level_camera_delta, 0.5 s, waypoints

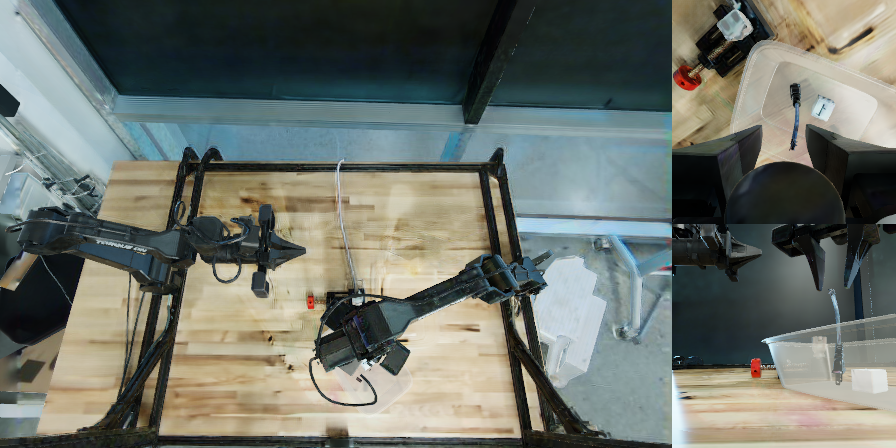R 53 899 142, -6 99 11, 81 12 -57, 35. Camera 1042, 0 91 42, 100 0 0

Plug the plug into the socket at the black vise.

R498501487504494502499
